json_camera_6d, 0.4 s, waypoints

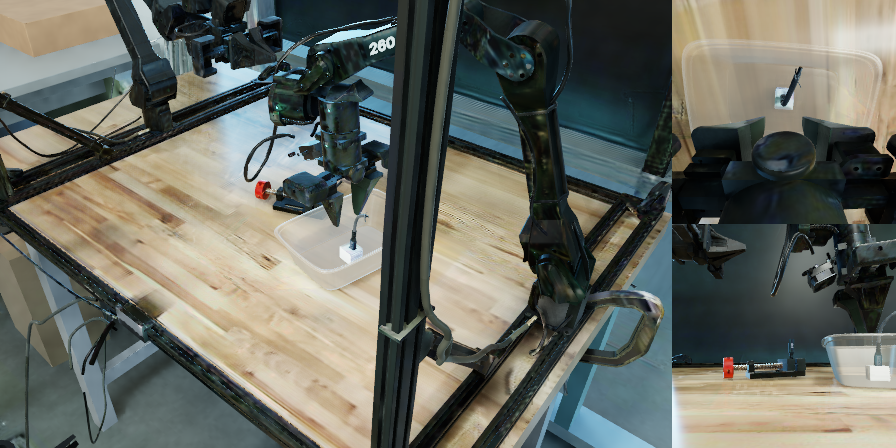R 17 -16 914, 7 85 52, -74 39 -55, 41. Camera 601, 0 -81 -58
{"arm": {"position": [0.017, -0.016, 0.914], "rotation": [0.667, 0.348, -0.659, -0.742, 0.390, -0.545], "gripper": 0.041}}

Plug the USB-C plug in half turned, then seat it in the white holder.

{"arm": {"position": [0.020, -0.001, 0.920], "rotation": [0.672, 0.345, -0.655, -0.737, 0.393, -0.549], "gripper": 0.035}}
